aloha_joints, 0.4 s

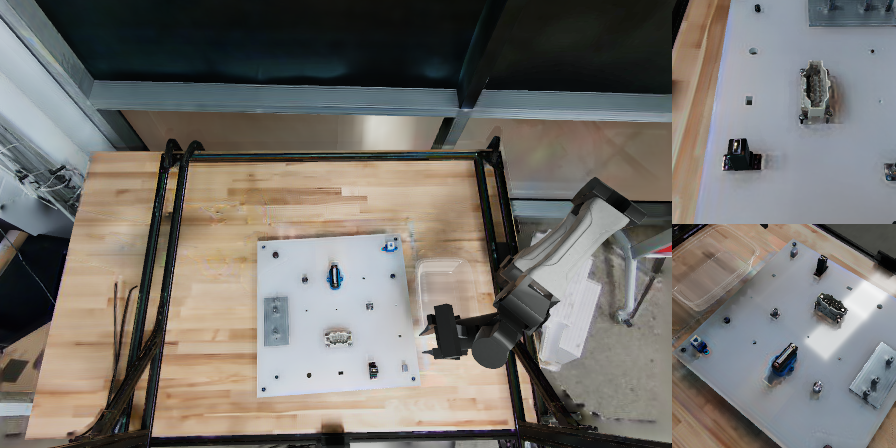R joints 47 69 51 -30 30 30, 259 178 150, 77 8 -64, 8 -100 -3, 33. Camera 471 268 1065, -2 -37 -93, -100 1 2
[0.812, 1.204, 0.898, -0.518, 0.525, 0.532, 0.45]

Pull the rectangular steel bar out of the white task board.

[0.940, 1.301, 0.856, -0.492, 0.633, 0.675, 0.45]
